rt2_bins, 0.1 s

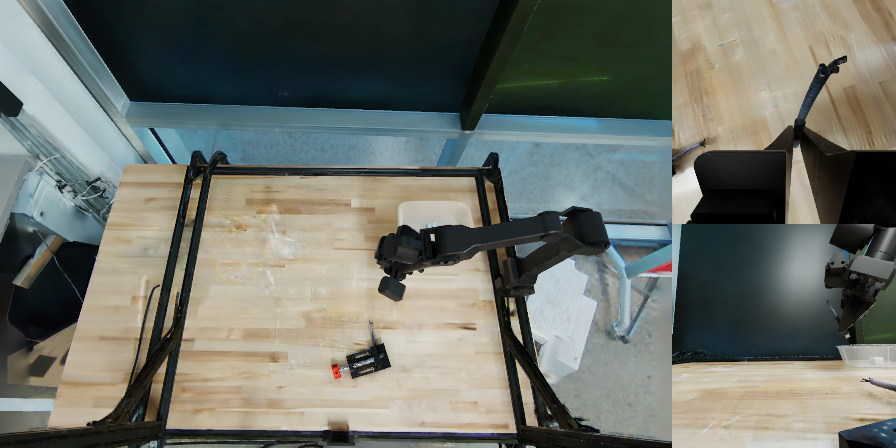R 349 -26 91, 46 -14 -88, -33 -94 -2, 4. Camera 473 300 1036, 0 -43 -90, -100 -1 0

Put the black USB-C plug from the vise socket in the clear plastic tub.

0 112 109 130 133 140 105 255
